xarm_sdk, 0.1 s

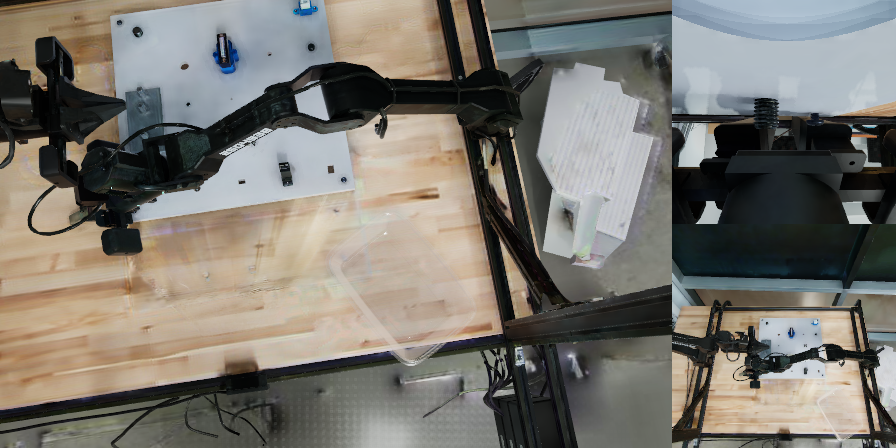R 684 67 28, 83 7 -55, -9 100 -1, 16. Camera 310 355 983, -3 -21 -98, -99 14 0
arm.set_servo_cartesian([683.8, 66.8, 28.1, -179.4, 56.8, -174.2])
arm.set_gripper_position(169)

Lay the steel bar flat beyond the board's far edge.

arm.set_servo_cartesian([683.9, 66.9, 28.5, -179.4, 56.8, -174.2])
arm.set_gripper_position(385)
